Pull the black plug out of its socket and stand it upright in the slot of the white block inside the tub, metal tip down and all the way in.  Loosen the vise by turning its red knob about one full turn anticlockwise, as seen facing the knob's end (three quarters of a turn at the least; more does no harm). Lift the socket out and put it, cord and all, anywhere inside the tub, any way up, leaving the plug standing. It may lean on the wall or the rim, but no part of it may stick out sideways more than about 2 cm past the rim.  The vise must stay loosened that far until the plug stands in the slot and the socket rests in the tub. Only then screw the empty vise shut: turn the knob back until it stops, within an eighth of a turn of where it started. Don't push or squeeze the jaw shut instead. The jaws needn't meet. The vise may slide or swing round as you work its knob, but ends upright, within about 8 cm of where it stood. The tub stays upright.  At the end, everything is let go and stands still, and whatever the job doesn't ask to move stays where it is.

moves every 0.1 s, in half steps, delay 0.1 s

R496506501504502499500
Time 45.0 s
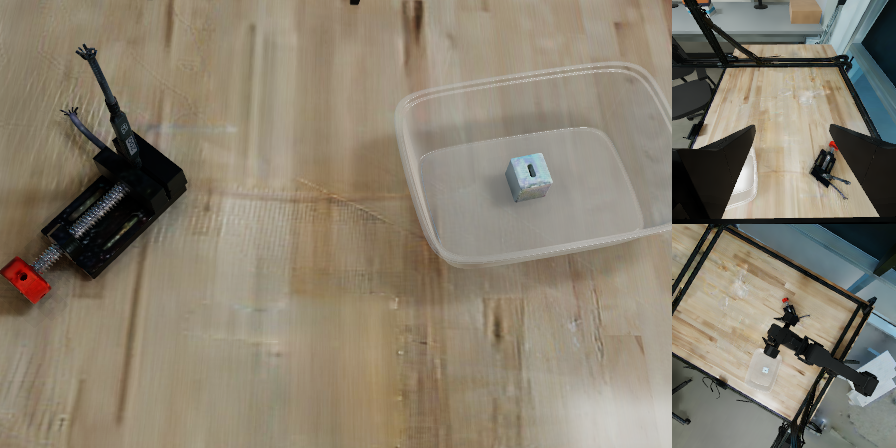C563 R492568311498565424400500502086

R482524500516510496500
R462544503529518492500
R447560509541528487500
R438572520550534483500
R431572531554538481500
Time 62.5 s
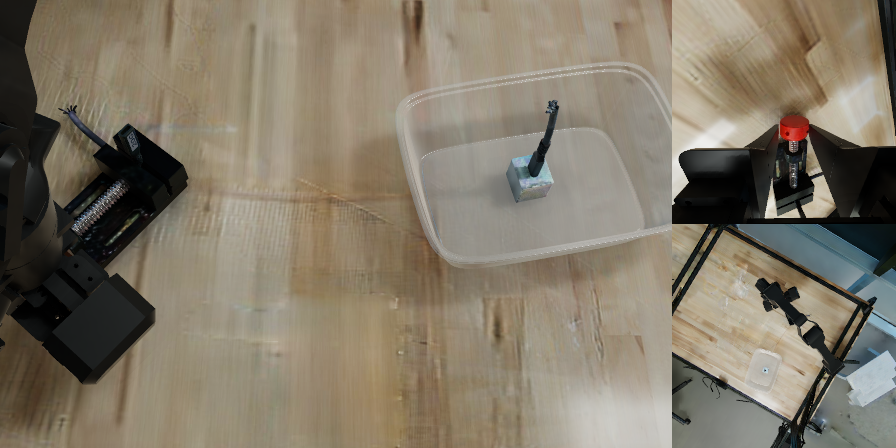C563 R448634305478596518426472561032

R502500498476498467505
R502500498474498467500
R502500498474500467500
R502500498476500469500
R502500500476498469500
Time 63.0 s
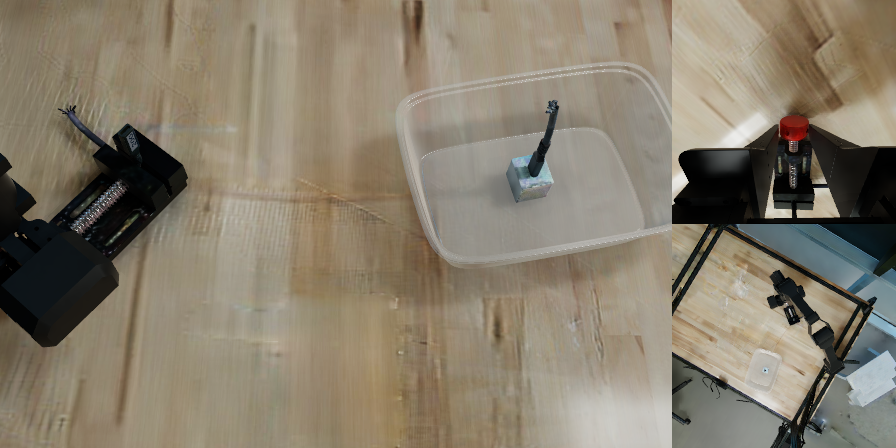C563 R448633305506600496424507564032

R502500500474498469500
R502500498474498467500
R502498500476500467500
R502500500486500482514
R500500500495500495510
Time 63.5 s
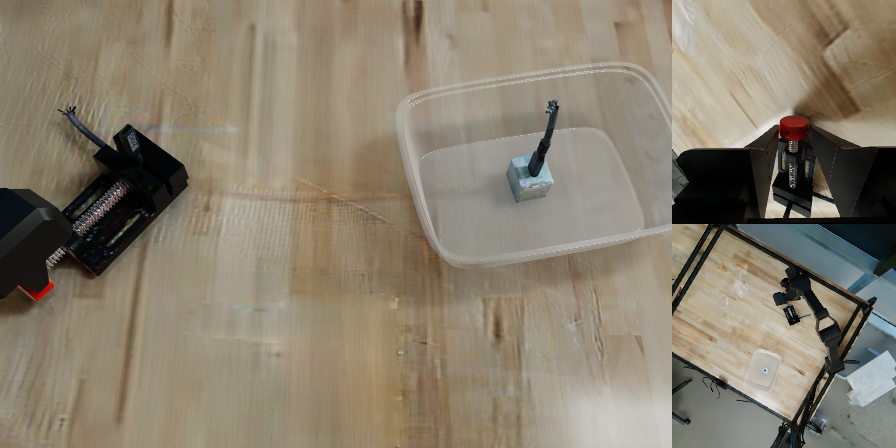C563 R448633305531592476430539559035

R502500498510500513500
R500502500521500525500
R500502500526500533500
R498500500524500533500
R496500501524502531500
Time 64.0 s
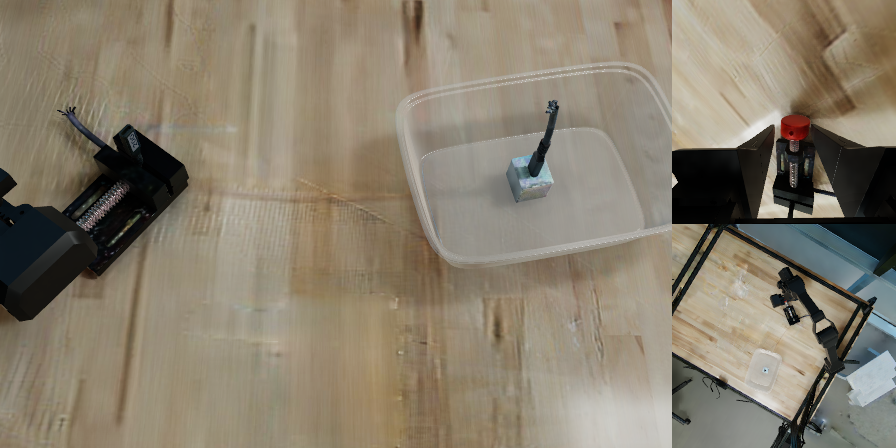C563 R448633305516598488424520562042

R498502500524502531500
R498504502526502531500
R498502500526500531500
R498500502526500531500
R500502502524500533500
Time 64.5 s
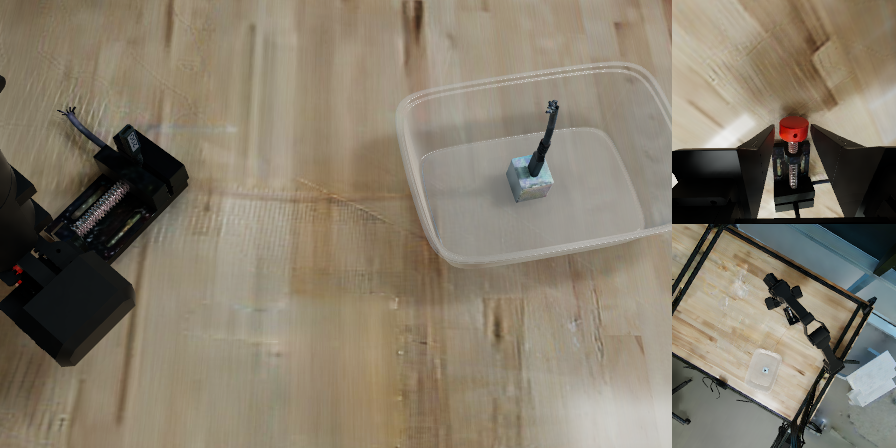C563 R448634305489599510424486563042

R498500500524502533500
R498500500526502533500
R498500500514500518485
R498502500503500506485
R500504500488500485494
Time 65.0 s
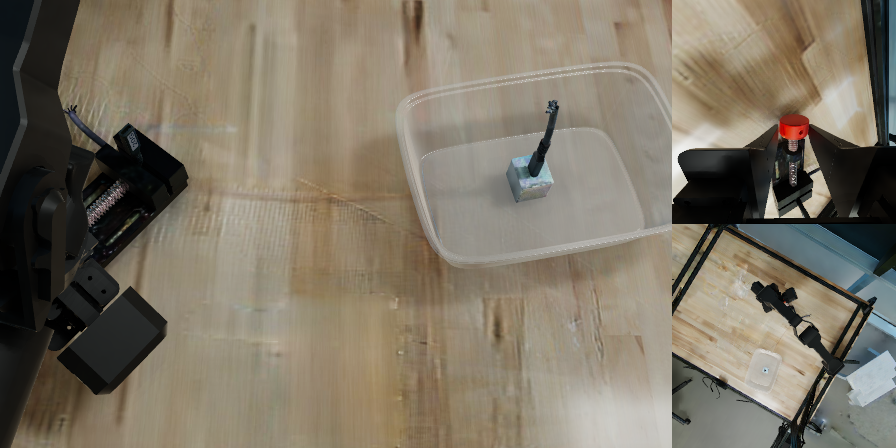C563 R448634305467591527430458558033

R502502500480500472495
R502500498476498467495
R502502498476498469505
R502502500476498469500
R502502500474500467500
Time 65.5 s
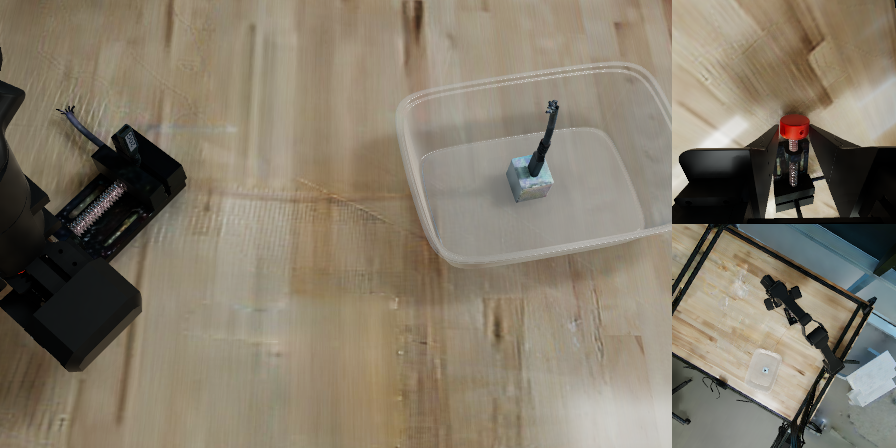C563 R448633305488599510424485563032

R504500499474500467500
R502500498476498467500
R504502498476498469500
R504500498474498469500
R504502499476498467500
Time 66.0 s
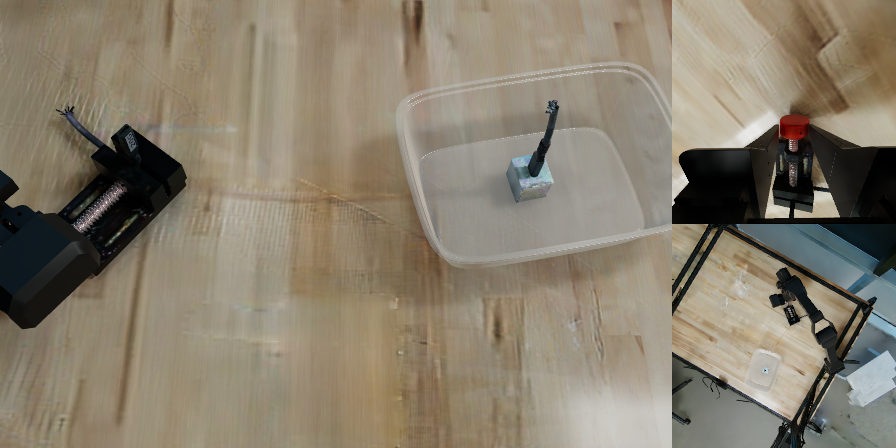C563 R448633305516598487425520563032

R502500500476498467500
R502500500486500482514
R502502500495500495510
R502502500500500500505
hold
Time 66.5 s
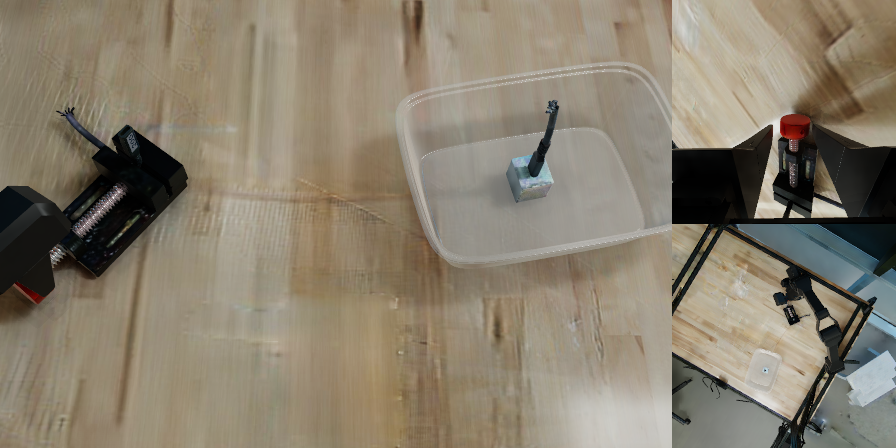C563 R448633305532591475430541559042

hold
hold
hold
R497500494510500513500
R493500493519500524500
R495498493515500520500
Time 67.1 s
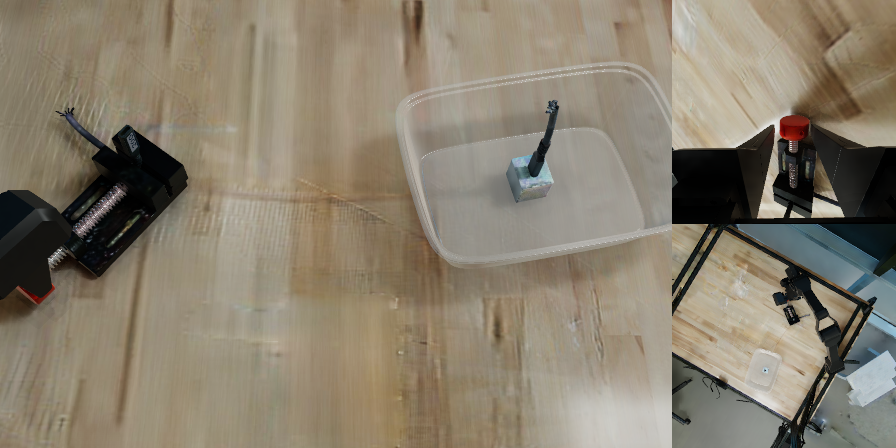C563 R448633304527594478428535560042

R498502498517500520500
R498502500521502525500
R500502500526500533500
R500500502526500531500
R496500501524502533500
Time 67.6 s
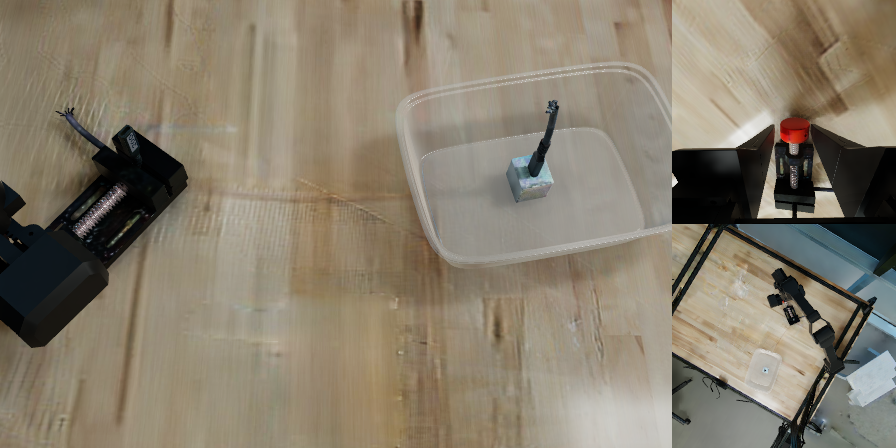C563 R448633304506600496423506564042

R498502500524502533500
R498502500524502531500
R496500502526500531500
R498498500526500531500
R498500500526500533500
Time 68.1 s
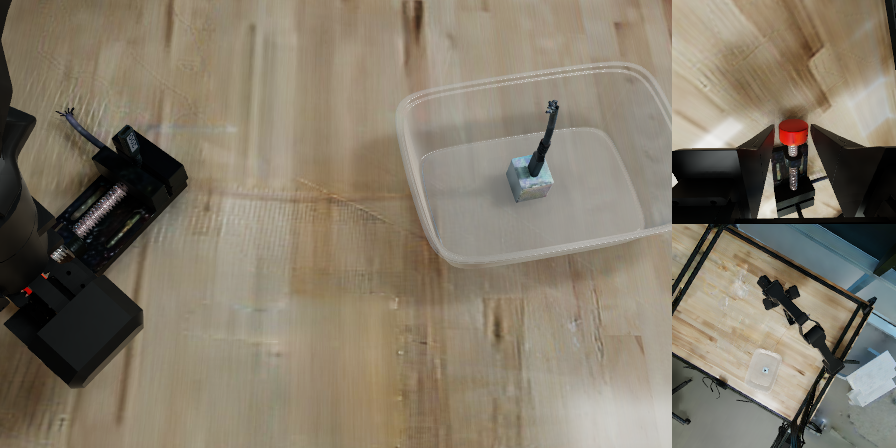C563 R447634304478596518426472561042

R500500500514500518485
R500500500503500506485
R498500500488500485494
R500500500481500474495
R500500500476498469495
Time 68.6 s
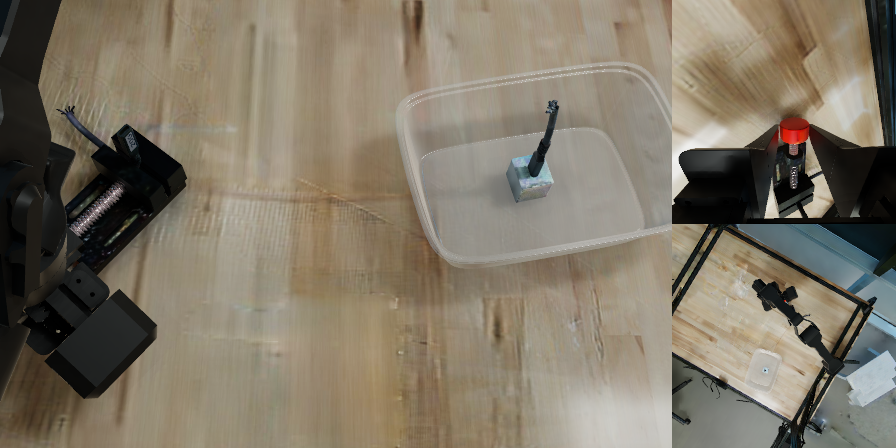C563 R447634304473594522428465560032

R502500498474498469505
R502500498474498469500
R502500500476498467500
R502500498476500467500
R502498498476500469500
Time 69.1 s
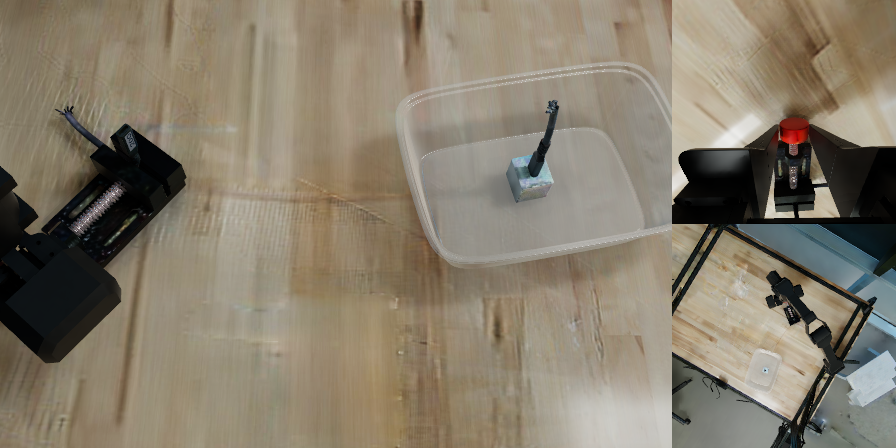C563 R447634304500600501423500564032

R502498498474498469500
R502498500474498469500
R502498498474498469500
R502498500474498469500
R500498500486498482514
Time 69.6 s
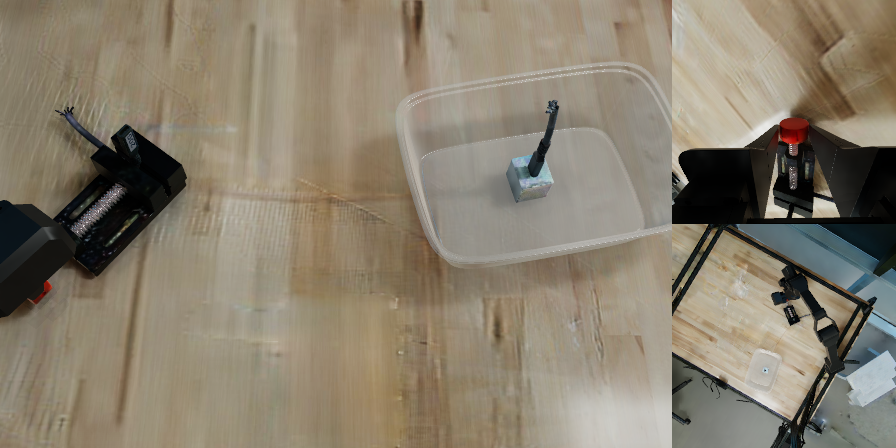C563 R447633304527594479428534561032

R502500500495500495510
R500500498510500515500
R500502498521500525500
R500500500526500531500
R498500502524502531500
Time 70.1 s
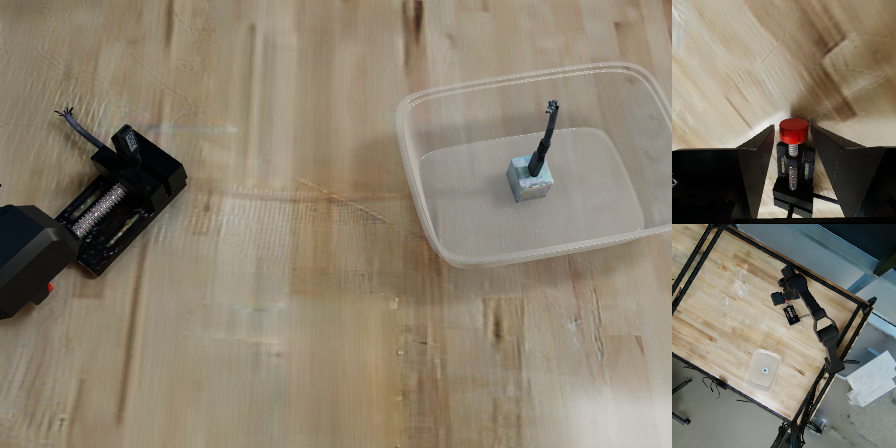C563 R448633304522596484426527561042

R498502500524502533500
R498500500524500533500
R498500500526500531500
R496500501526502531500
R498502500524502533500
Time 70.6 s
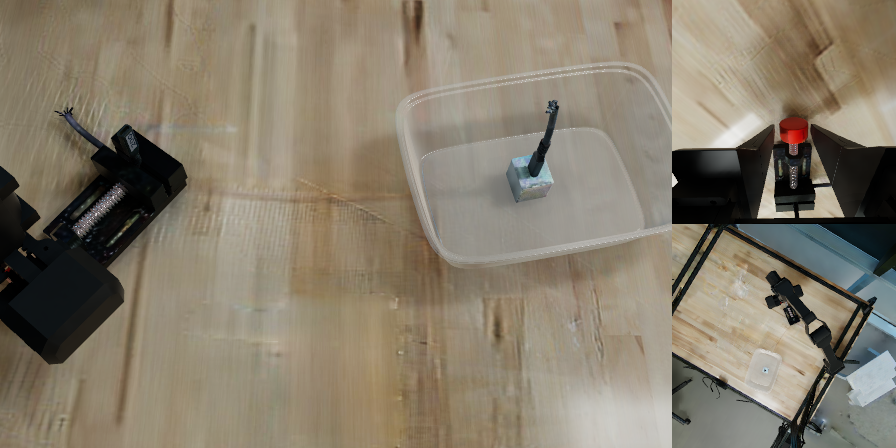C563 R447634304495600505423493564042

R498500500524500533500
R498500500524500531500
R498500502526500531500
R498502500514500518485
R498500500505500505485
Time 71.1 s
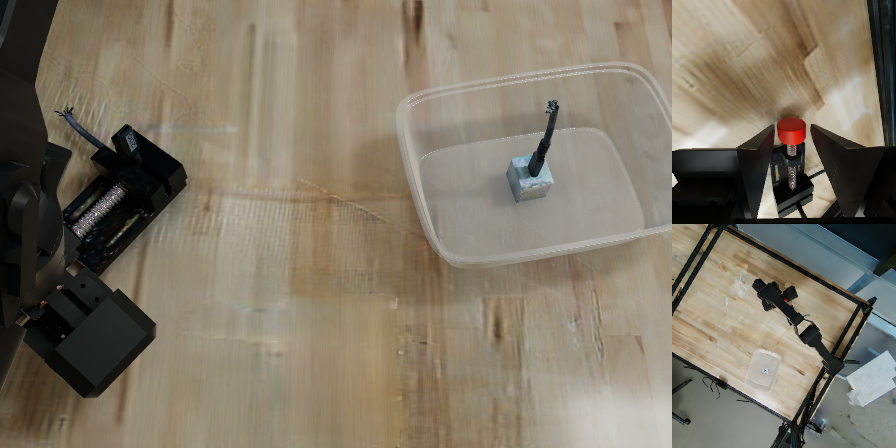C563 R447634304469591526430460558038

R500500498488500487494
R500500498479500475495
R500498498474498469495
R502498498476498469505
R502500498476498469500
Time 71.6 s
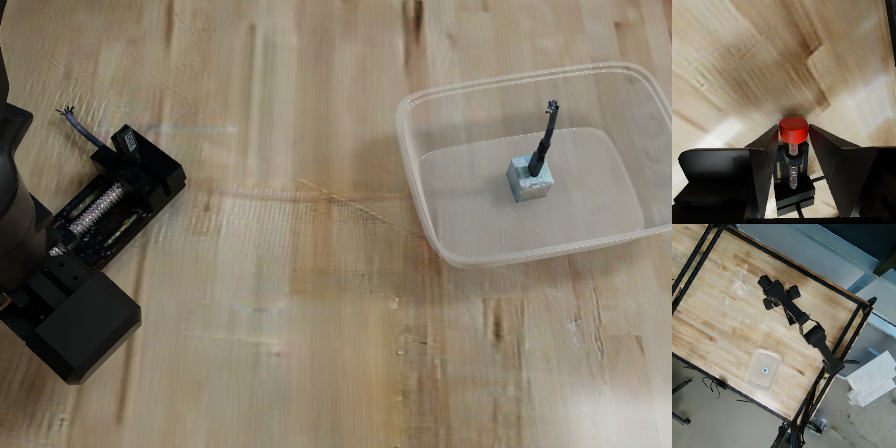C563 R447634304484598514425479563032

R502500498474498467500
R502500498474500467500
R502500500476500469500
R502498500476498469500
R502498498474498469500
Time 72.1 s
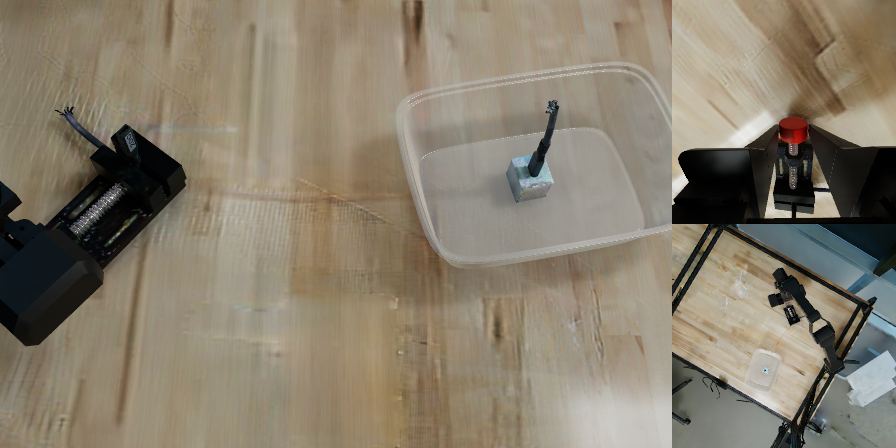C563 R447634304511599492425514564032

R502498498474498469500
R502498498474498469500
R502498498486498482514
R500500498495500495509
hold
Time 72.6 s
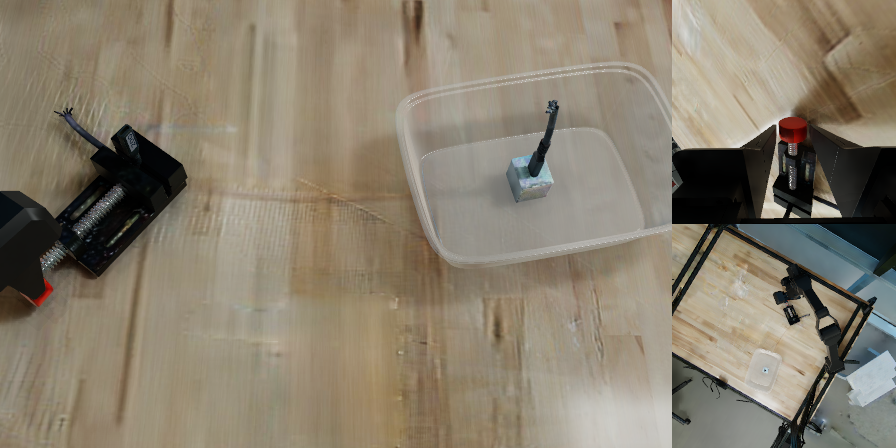C563 R447633304532591475430541558041

hold
hold
hold
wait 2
R500500500512500513500
R498500498521500525500
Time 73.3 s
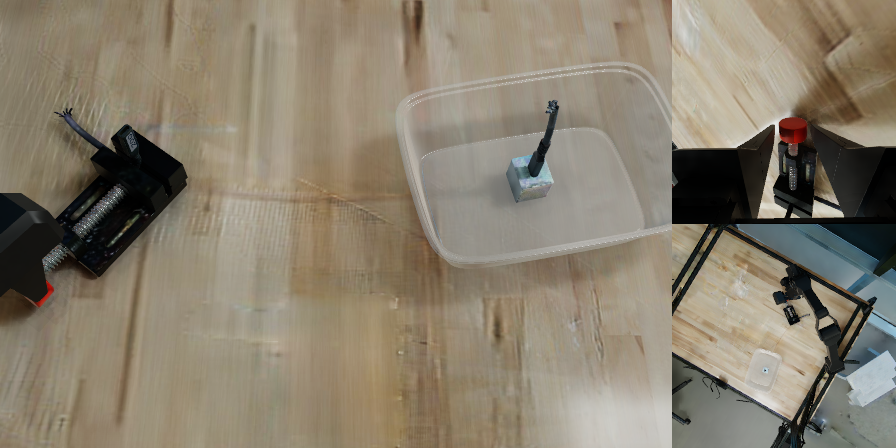C563 R447633304531592475430539559041

R498500498524500533500
R498502502524500531500
R498502500524502531500
R498502502526502531500
R498500500526502533500
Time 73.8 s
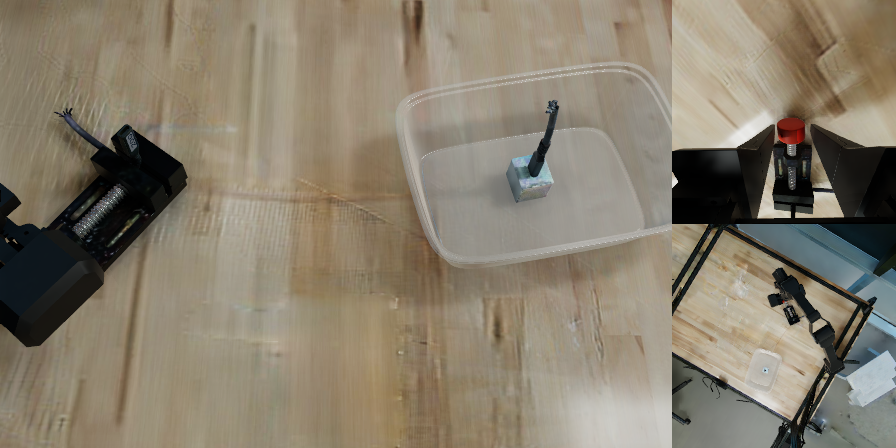C563 R447634304506600496423507564041

R498500500526500533500
R498500500524500533500
R498502502524502531500
R498502502524502531500
R498500500526500531500
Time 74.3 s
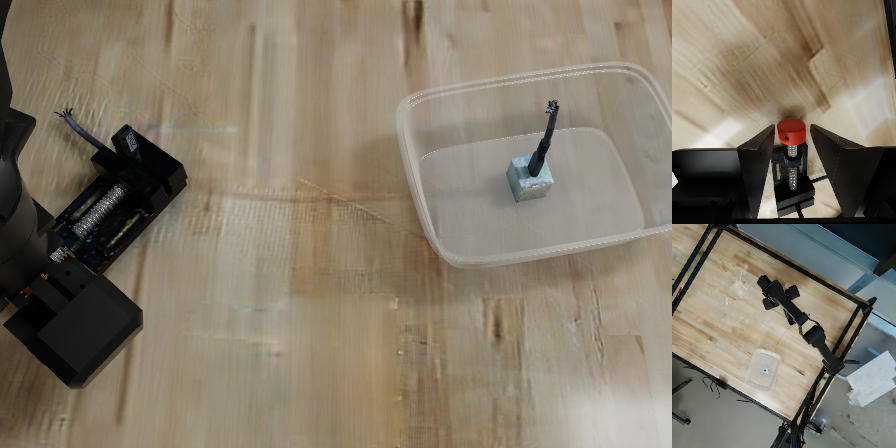C563 R447634304478596518426472561041

R500498500514500518486
R500498500503500506486
R498502500488500487495
R502502498481500474495
R500500498476500467495
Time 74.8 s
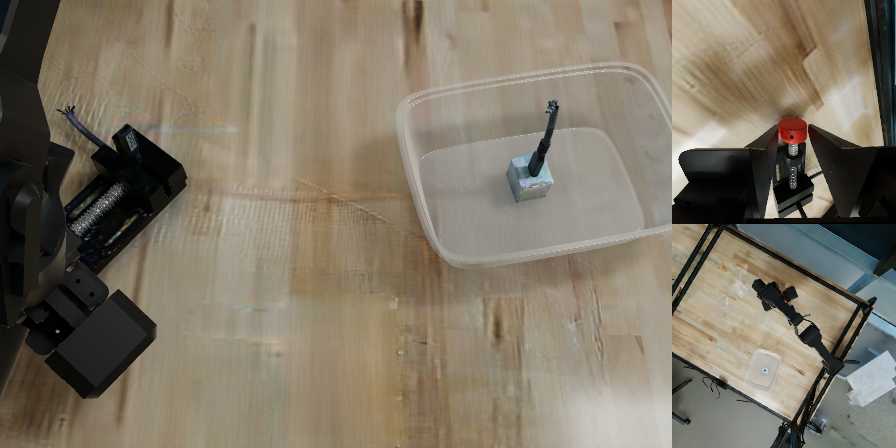C563 R447634304473594522428465560032

R502500498474500469505
R502500498474498469500
R502500498474498469500
R502500498476498467500
R502500500476498467500
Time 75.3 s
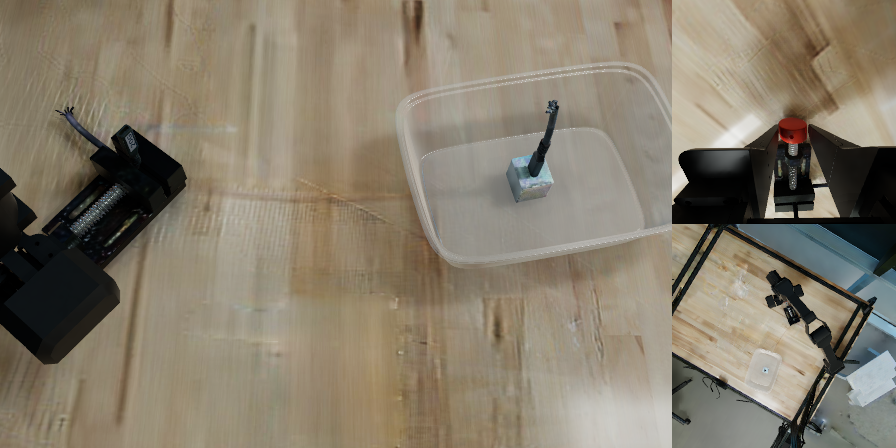C563 R447633304500600501423499564032

R502500498474500469500
R502500500474500469500
R502500500476498467500
R502500498476498467500
R502500498486500482514
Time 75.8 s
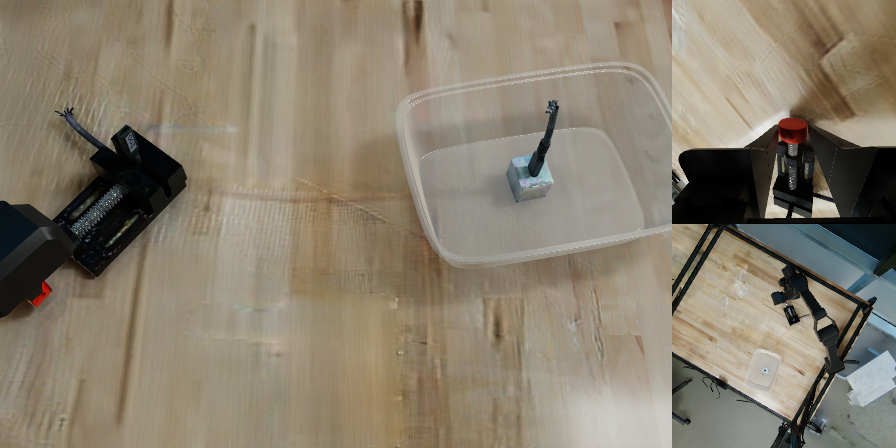C563 R447633304527594479428535561032

R502500500496500497510
R500494502
R495488505
R495468511
R498452518500500498500
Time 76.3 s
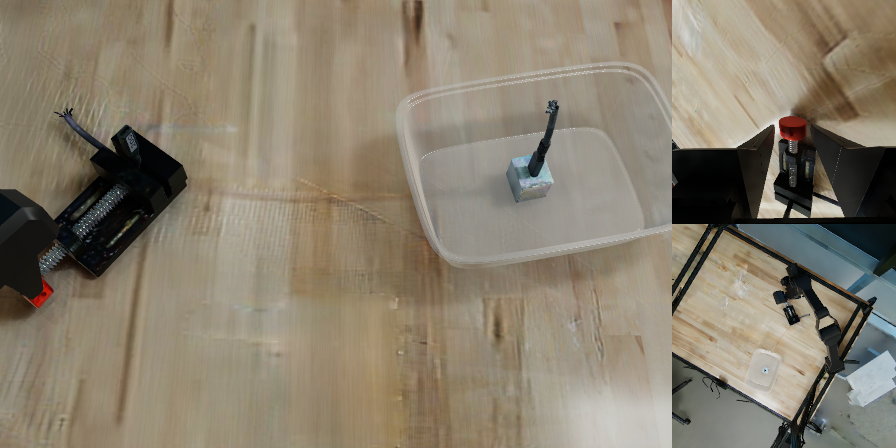C563 R447631304532591475430540559042

R500466512
R501488504
hold
hold
hold
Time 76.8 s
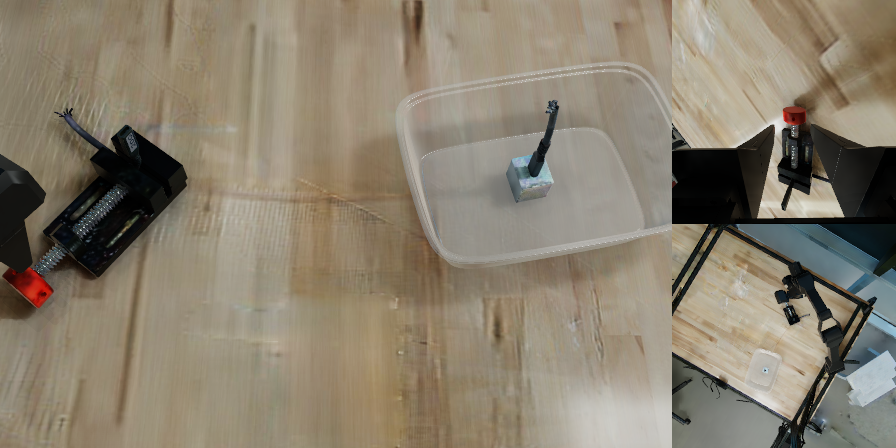C563 R447626306533591475430541559042

R511496509502500504500
R540484529514498512500
R570470555527496525500
R583460580533496536500
R575462593529498541500
R556468586521498538500
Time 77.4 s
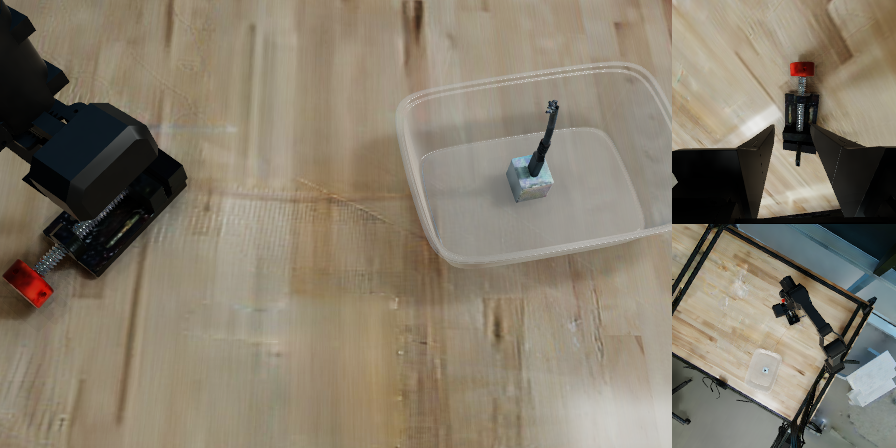C563 R461619318515599492423516561042

R530480559514500526500
R509490525506500511500
R501498506
hold
hold
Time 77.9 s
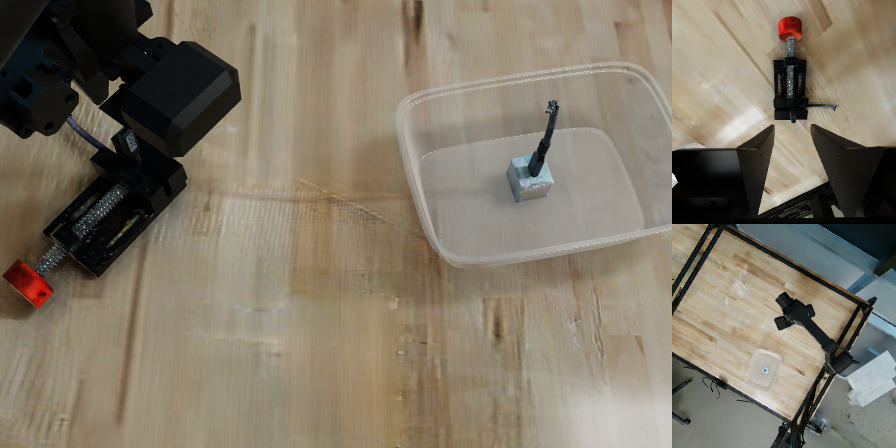C563 R466616328500600501422500562042

hold
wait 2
R500506498500498500476
R500512498500496500476
R498522498500496500489
R496528499500496500509
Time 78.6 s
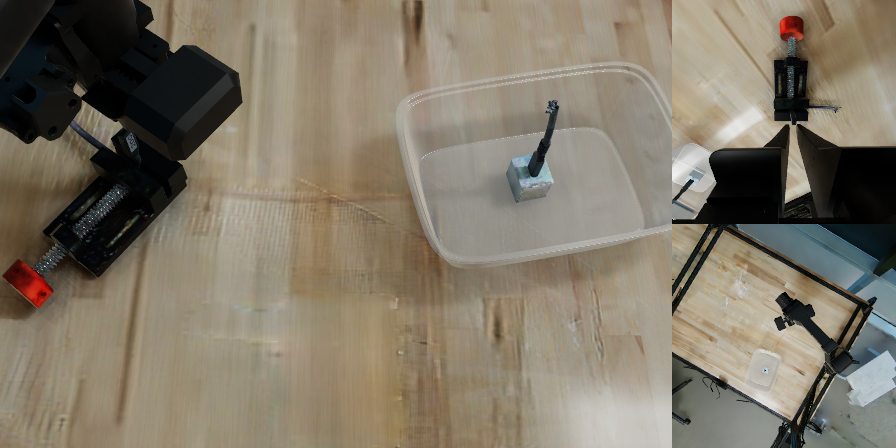C563 R466617328500600500421500561014

R498524498
R498522500500496500500
R498522498
R500516500
R500506500
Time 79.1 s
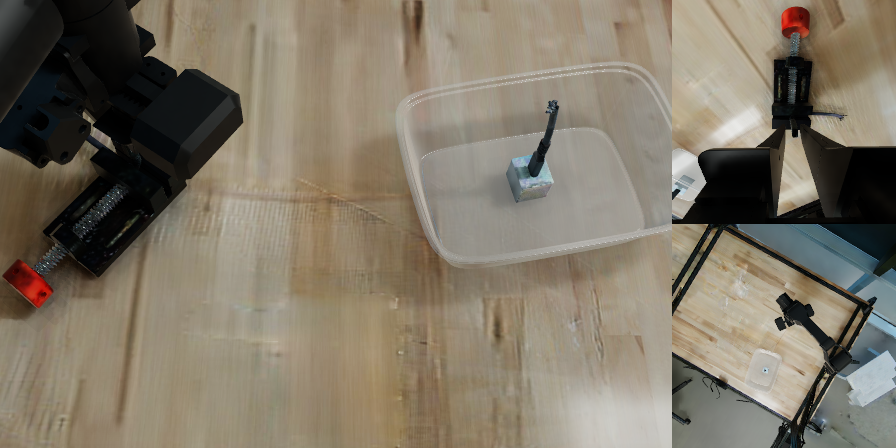C563 R465623327500600500419500558017

R500502502500500500482
R500502500500500500482
R502502500500500500494
R500500500500500500495
R500500502500500500495
R500494500
R500486500
R500468500
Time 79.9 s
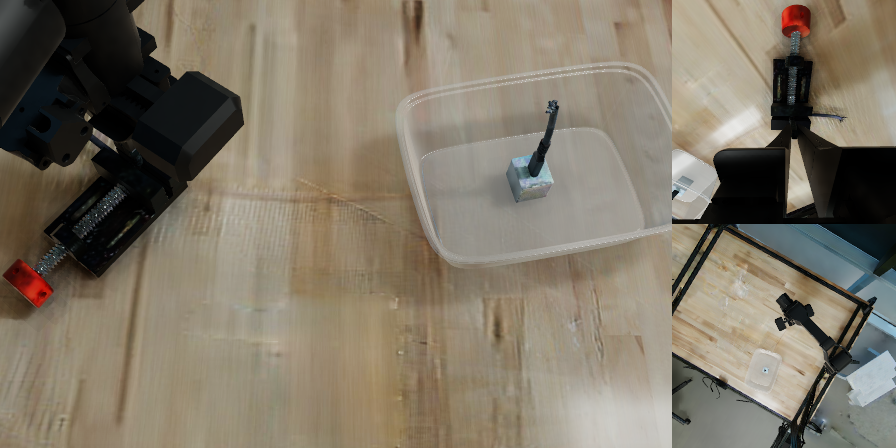C563 R465623327500600500419500558005

R500450500
R500428502
R500418502
R500448502
R500482502
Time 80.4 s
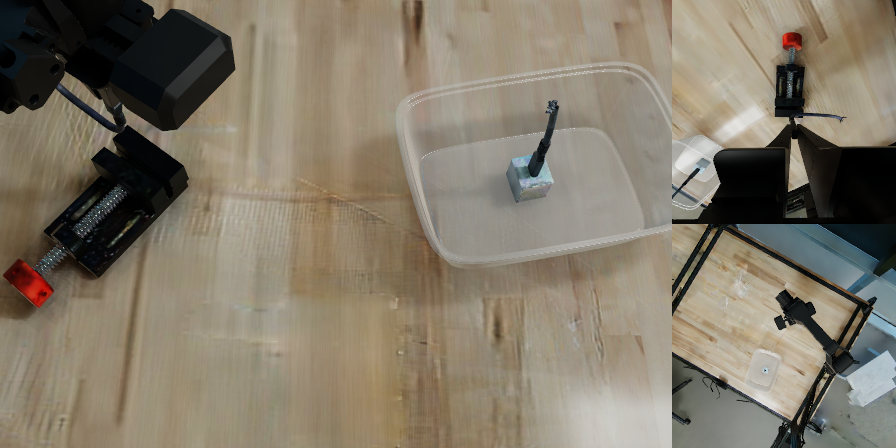C563 R465608327500600499419500558005

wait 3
R506502497
R521500491500494502495
R545500486498486502495
R566502483498478502495
R584500481497472504495
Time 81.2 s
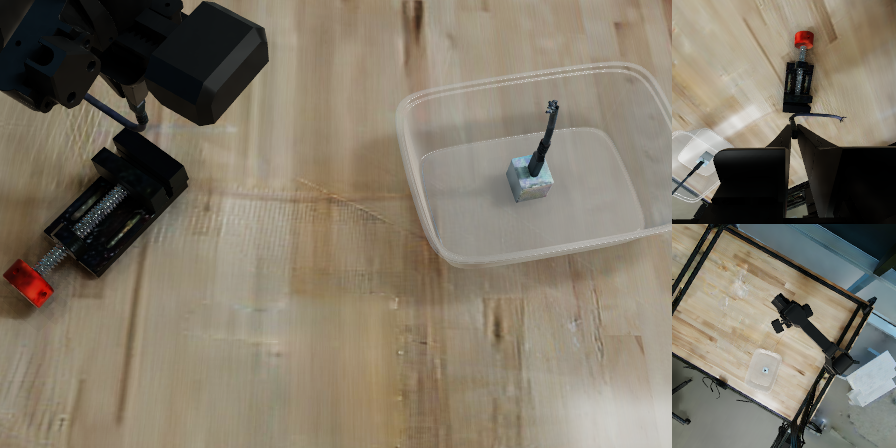C563 R471607326499600499415500553005

R603502485495468505495
R616500489495464505495
R625500500494462503495
R633500511492460503495
R638502522490458503495
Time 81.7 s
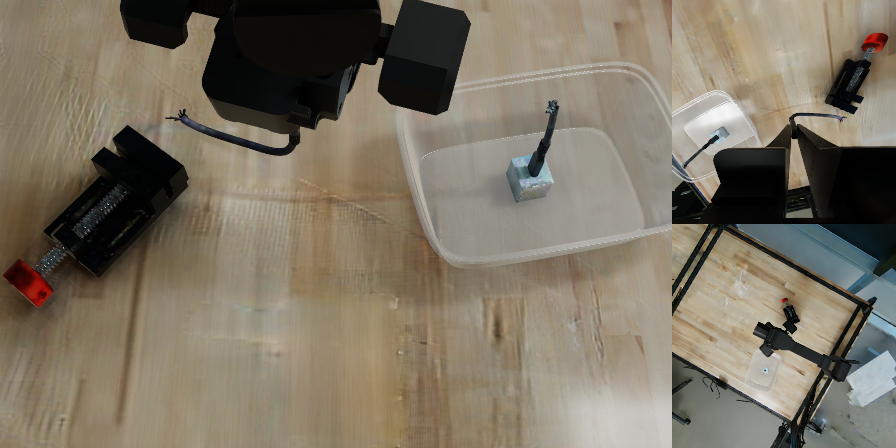C563 R499607323497600494403498525005

R635502533490458503495
R627500544492458501495
R618500553492460499495
R604500559492464499495
R593500561494468499495
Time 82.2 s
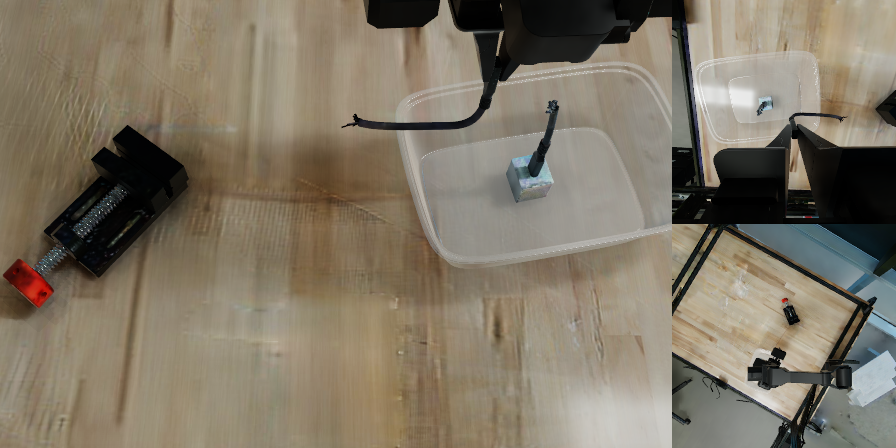C563 R531608334499599485401497489005

R576500559496472499495
R559500551496476499495
R541500539496482499495
R525500523498490498495
R509500509
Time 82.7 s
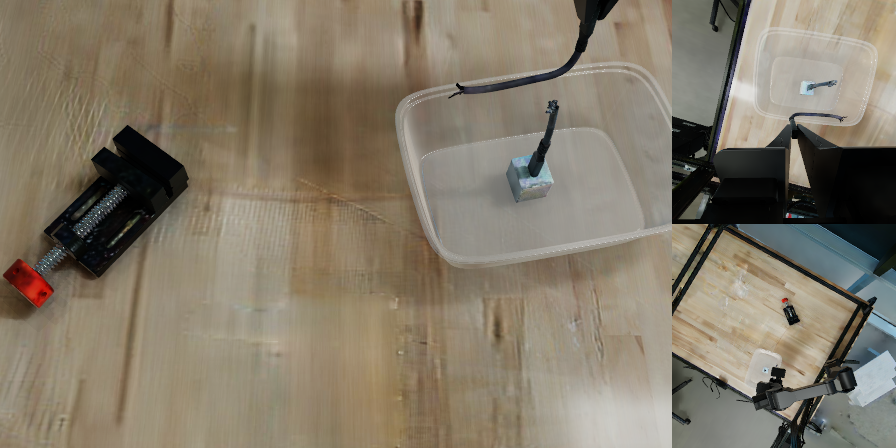C563 R547608346504598482405498468005

hold
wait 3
R502510498
R503520494
R503528492
R501530492
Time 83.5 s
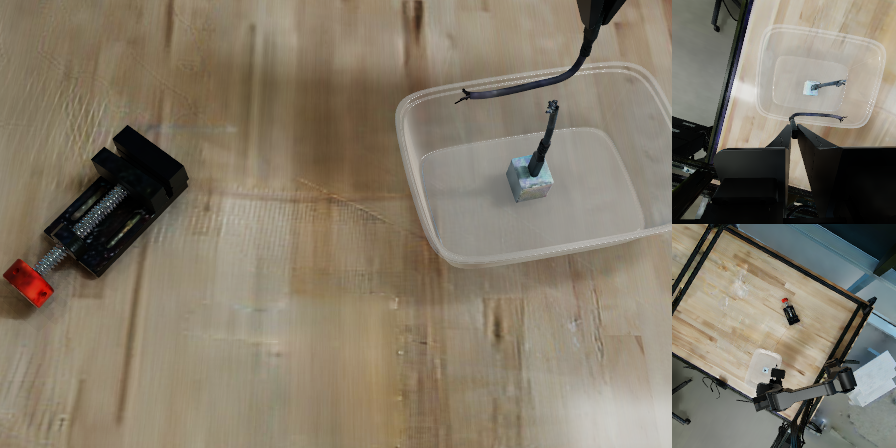C563 R548610346504598481405498468005

R501530492
R503528492
R501520494
R501520494
R501526494
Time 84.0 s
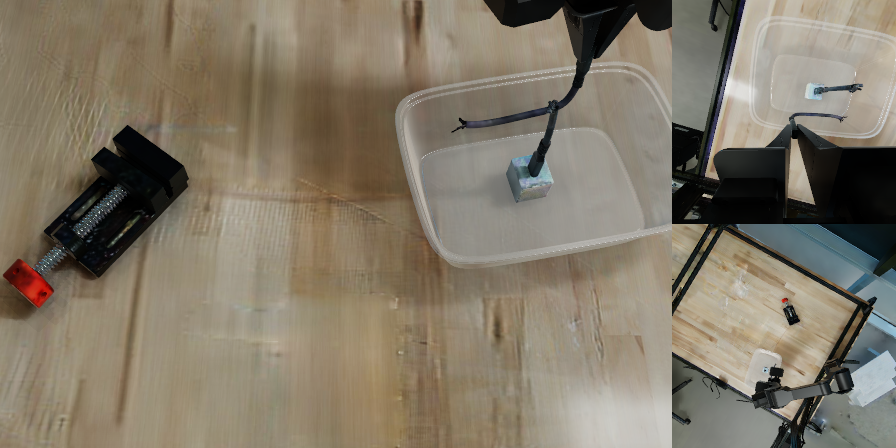C563 R548617344504598481405498468005

R501532492
R503528492
R503528494
R501528496
R502518498
